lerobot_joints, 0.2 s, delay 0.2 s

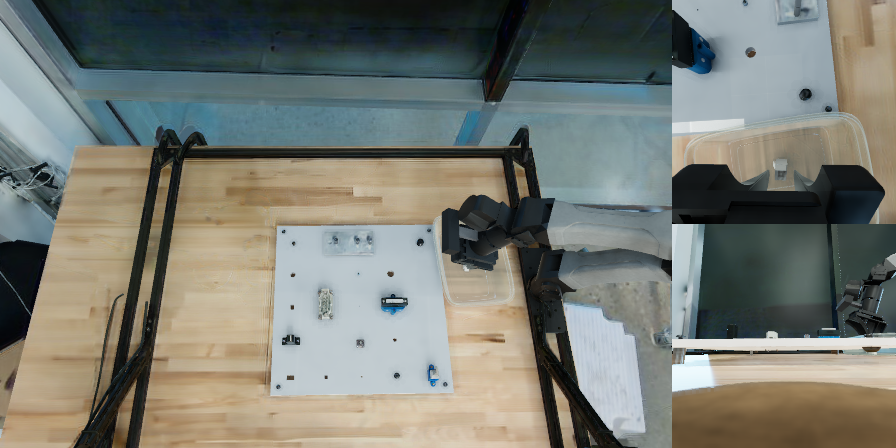R joints -23 61 31 -41 -6 -17, 162 -63 42, 34 -2 -94, -9 -100 -1, 36. Camera 485 283 1040, -1 -40 -92, -100 0 1
{"j1.pos": -23.4, "j2.pos": 61.2, "j3.pos": 31.5, "j4.pos": -41.4, "j5.pos": -6.5, "j6.pos": -17.0, "grip.pos": 48}

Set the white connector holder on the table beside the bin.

{"j1.pos": -23.2, "j2.pos": 61.9, "j3.pos": 30.0, "j4.pos": -39.7, "j5.pos": -6.2, "j6.pos": -16.8, "grip.pos": 48}
